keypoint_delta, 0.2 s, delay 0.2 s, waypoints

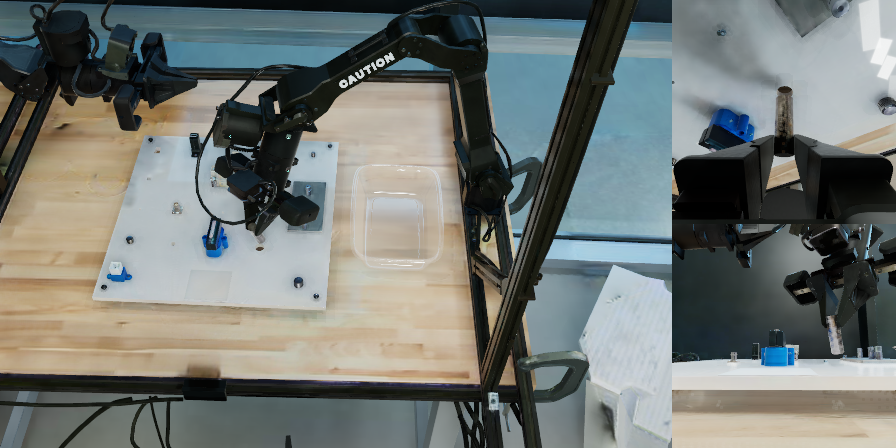R -134 927 777, -31 89 -33, 75 1 -67, 16. Camera 1015, 0 76 64, 100 0 0

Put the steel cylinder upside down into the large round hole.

R500509500512500490488500511
